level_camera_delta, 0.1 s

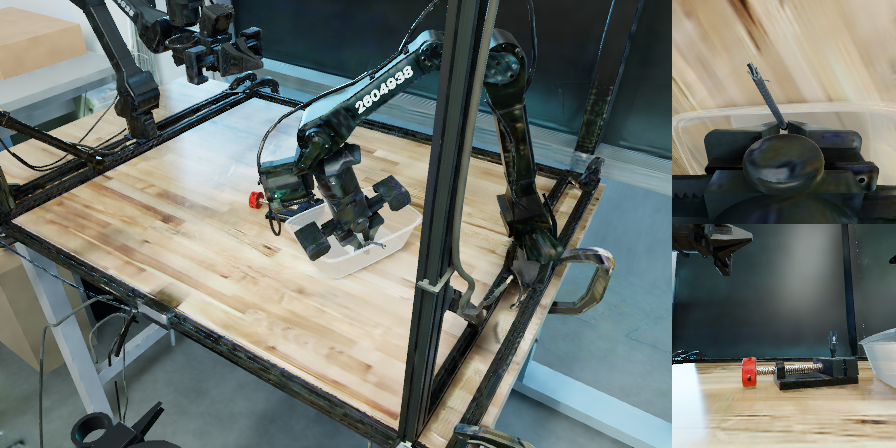R 49 561 725, 30 93 20, -85 36 -38, 8. Camera 601, 0 58 81, 100 0 0

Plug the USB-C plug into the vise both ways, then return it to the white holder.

R498486503497504502492
